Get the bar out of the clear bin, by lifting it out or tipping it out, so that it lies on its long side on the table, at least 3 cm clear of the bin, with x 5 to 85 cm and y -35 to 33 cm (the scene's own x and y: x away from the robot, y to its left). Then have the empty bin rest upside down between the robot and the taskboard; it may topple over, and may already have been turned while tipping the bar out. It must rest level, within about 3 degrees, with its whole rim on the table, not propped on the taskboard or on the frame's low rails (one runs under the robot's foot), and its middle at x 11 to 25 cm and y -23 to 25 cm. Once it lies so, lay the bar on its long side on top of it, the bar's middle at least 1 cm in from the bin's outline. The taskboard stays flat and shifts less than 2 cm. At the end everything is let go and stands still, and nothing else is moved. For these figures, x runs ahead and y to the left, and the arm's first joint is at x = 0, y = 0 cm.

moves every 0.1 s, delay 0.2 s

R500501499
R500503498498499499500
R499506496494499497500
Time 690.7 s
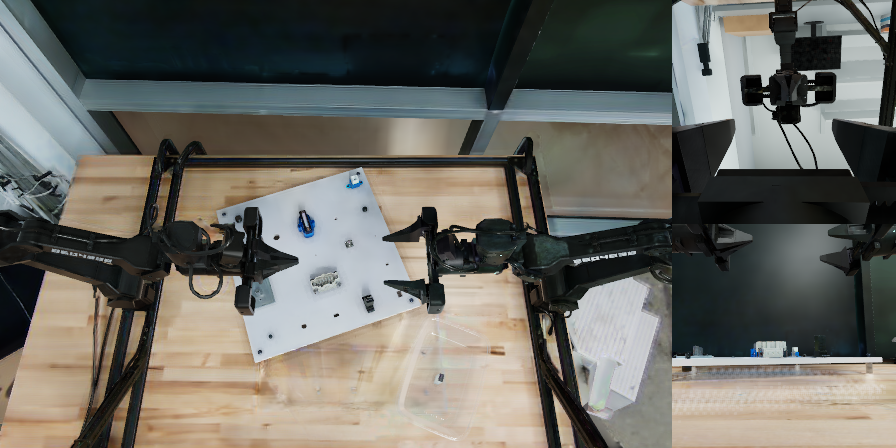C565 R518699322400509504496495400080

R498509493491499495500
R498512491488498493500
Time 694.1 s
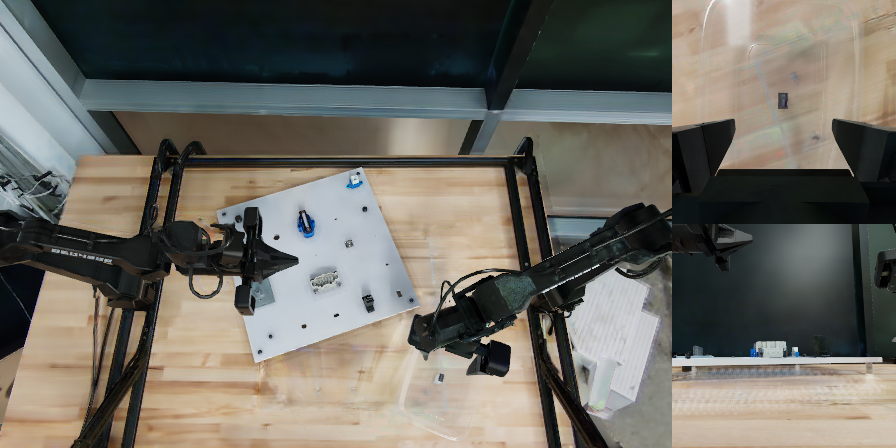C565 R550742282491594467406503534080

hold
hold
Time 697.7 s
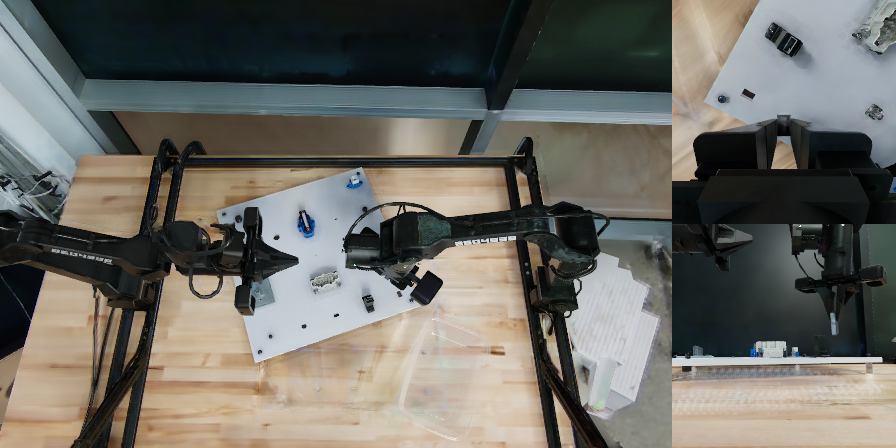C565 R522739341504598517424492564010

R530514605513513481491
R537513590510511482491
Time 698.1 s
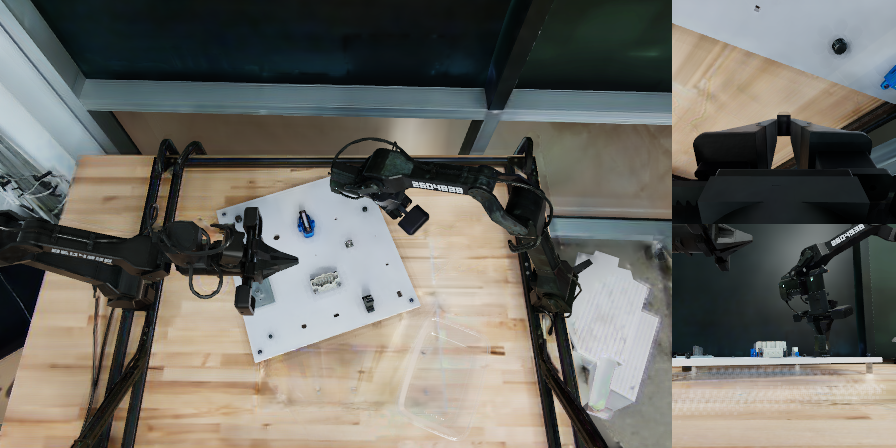C565 R532746384533589532435497576010

R520505530502504492491
R508502511501502497491
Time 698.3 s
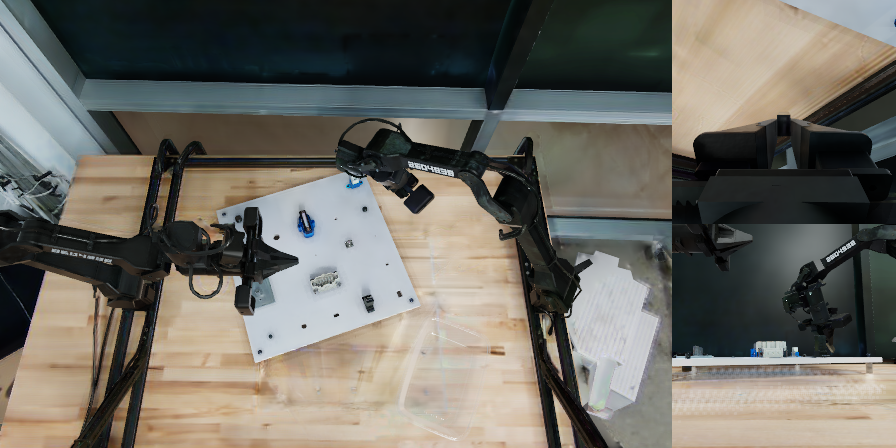C565 R539748395542584533438501578010

hold
hold
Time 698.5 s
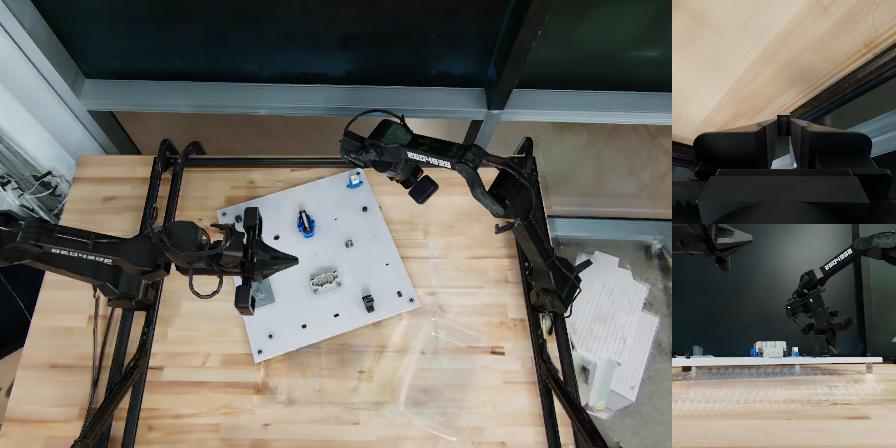C565 R542749398546583533439502579010

hold
hold
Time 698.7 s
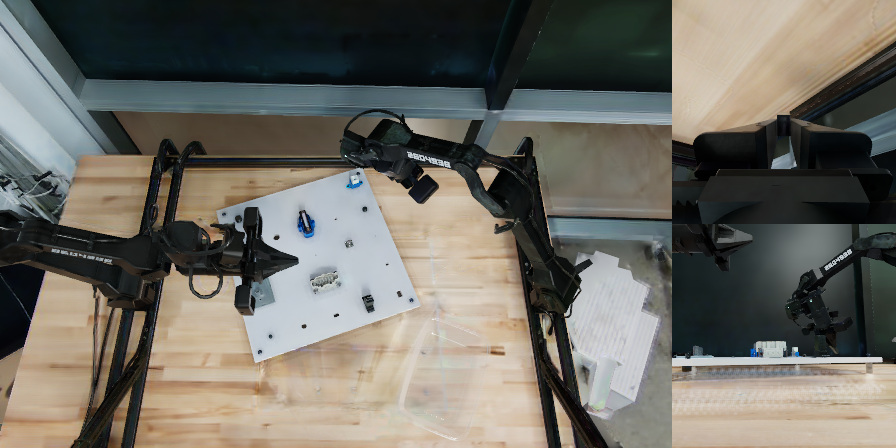C565 R541748398546583533439502579010

R501507501500500500507
R503515502
R502520503
R503520503
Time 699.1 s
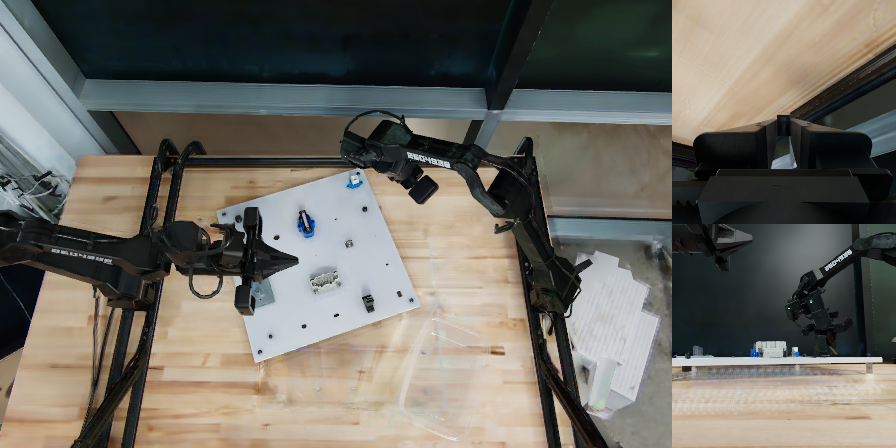C565 R542751398545583533439502579010

R502512501
R501508501
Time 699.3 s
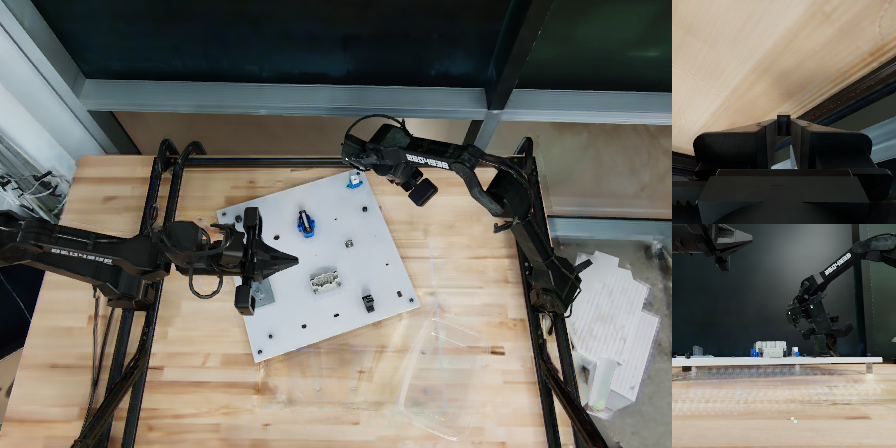C565 R542755399545583532439502580010

R501509501
R501511500
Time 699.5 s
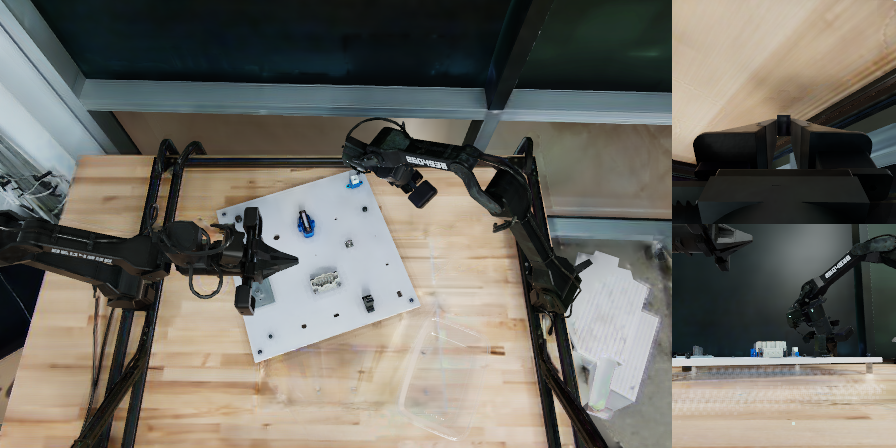C565 R543756399545583532440502580010

R499509499
R498507499
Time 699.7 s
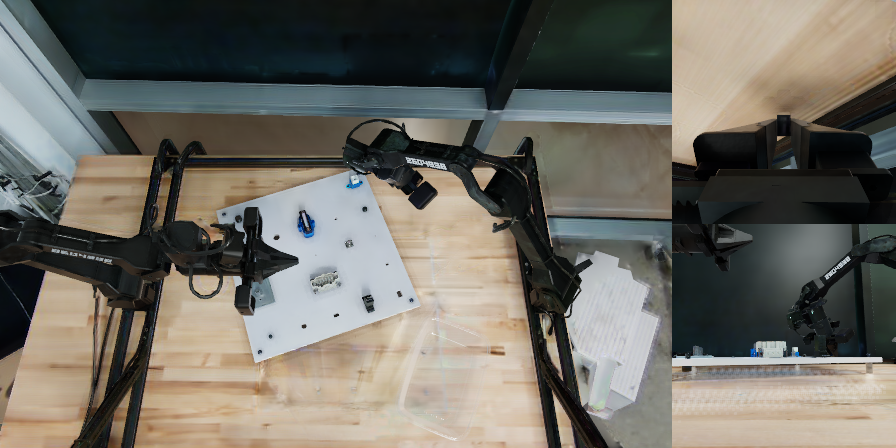C565 R543758399545583533439502579010

R499507498
R499507498
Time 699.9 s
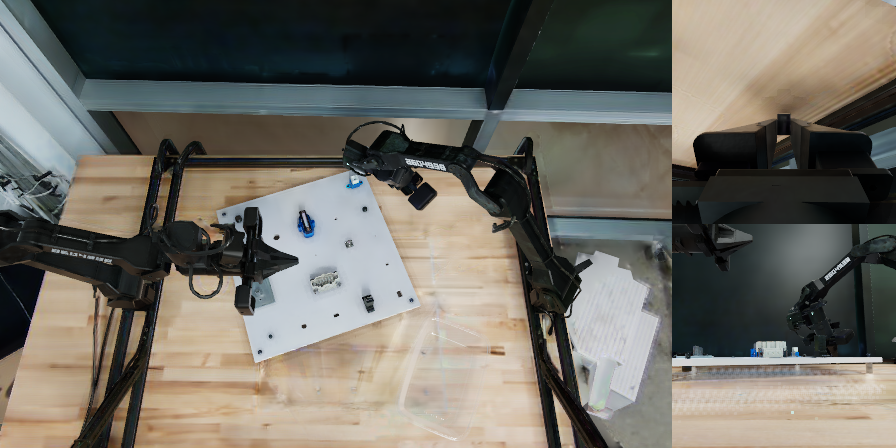C565 R542759399545583534439502579010

R499507499
R499508498
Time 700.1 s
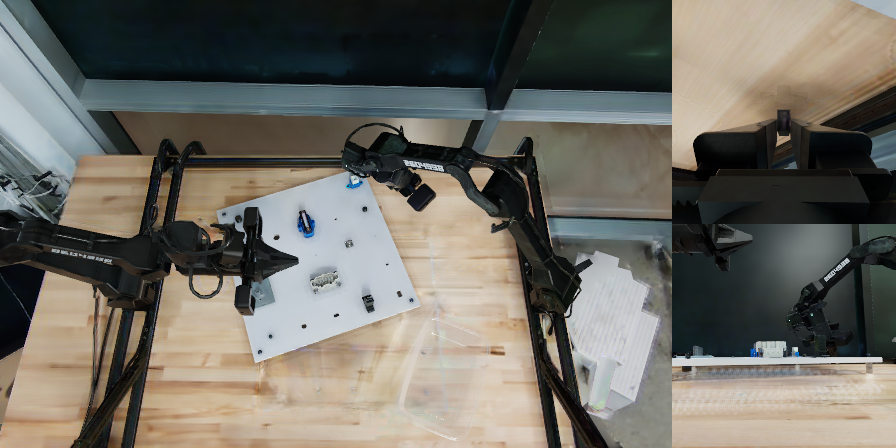C565 R542760399545583533439502579010

R499507498
R500504498
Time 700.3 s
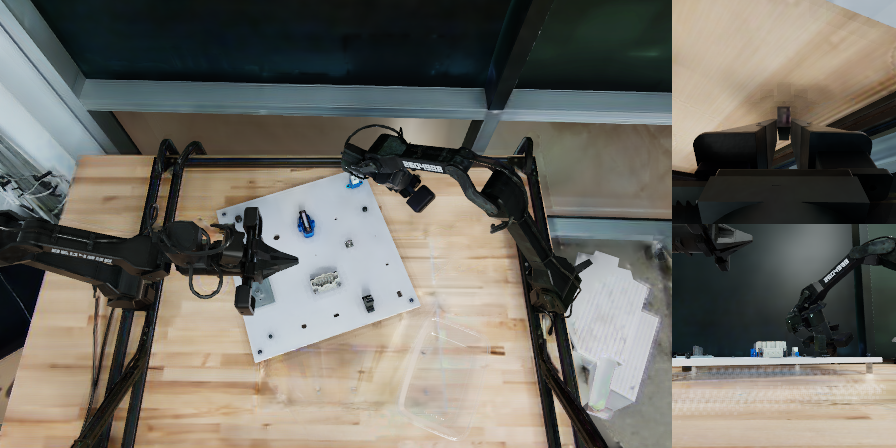C565 R542761398545583533439502579010

R500502499
R500502499
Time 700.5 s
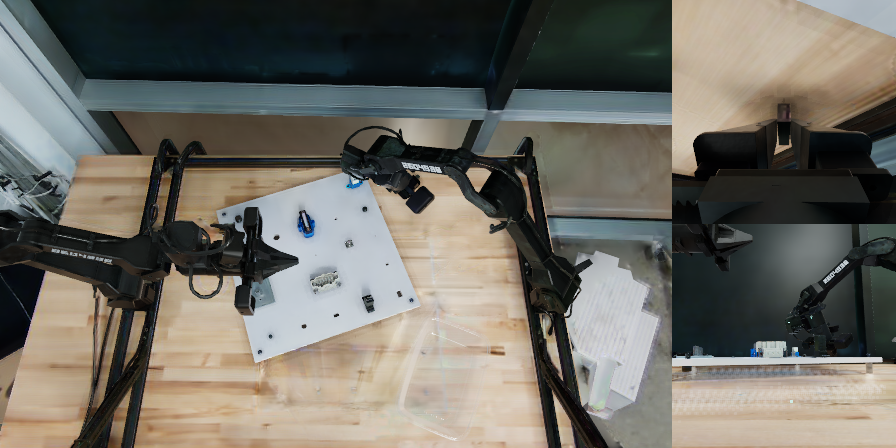C565 R542762398545583533439502579010

R500502499
R501502499
R501502499
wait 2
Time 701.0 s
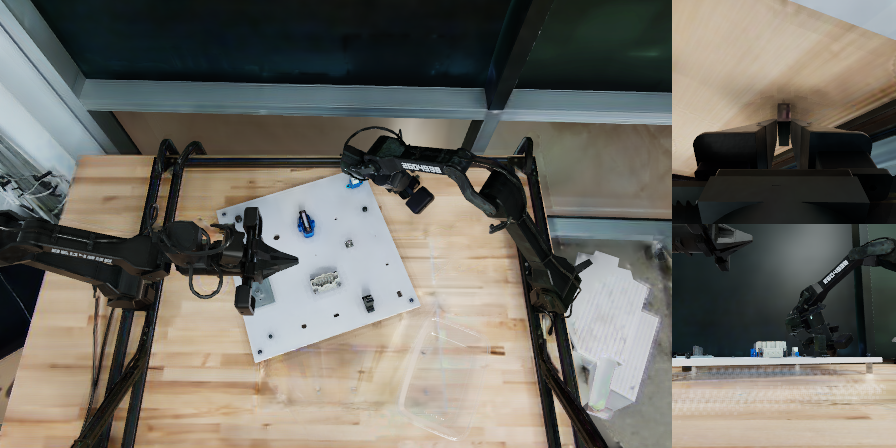C565 R542762398546583533439502579010

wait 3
R500500500499499499522
R500500501500499499522
